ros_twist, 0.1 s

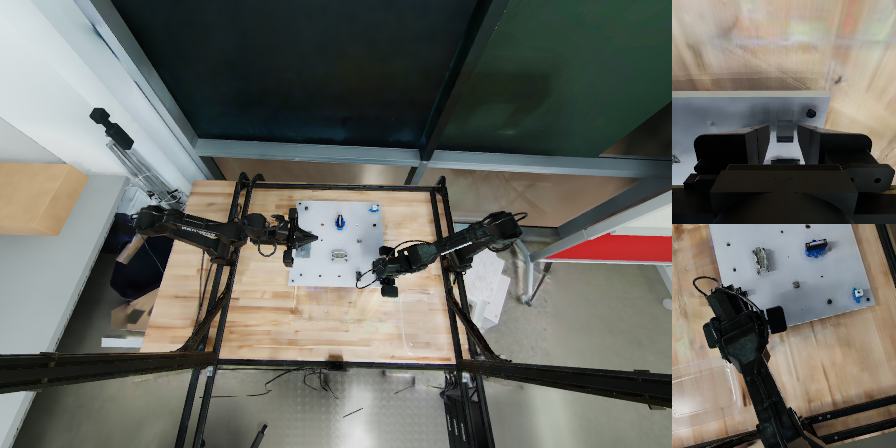R 307 61 42, 39 0 -92, -1 100 0, 27. Camera 475 318 1029, 0 -43 -90, -100 -3 1

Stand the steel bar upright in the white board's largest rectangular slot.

twist: {linear: {x: -0.005, y: 0.003, z: 0.004}, angular: {x: -0.02, y: 0.62, z: 0.01}}
gripper: {position: 0.027}
